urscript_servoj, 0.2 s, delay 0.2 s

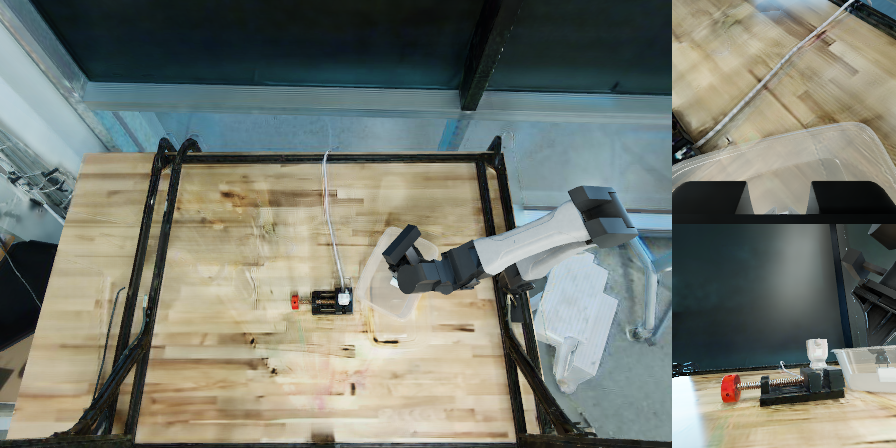R joints 13 76 38 -20 36 44, 290 -11 61, 54 -48 -69, -66 -75 0, 9. Camera 433 316 1080, 0 -41 -91, -100 0 0
servoj([0.2197, 1.3296, 0.6635, -0.3541, 0.6222, 0.7623])
rq_move(225)

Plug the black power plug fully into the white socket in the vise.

servoj([0.2209, 1.2676, 0.8391, -0.5322, 0.5714, 0.6718])
rq_move(255)
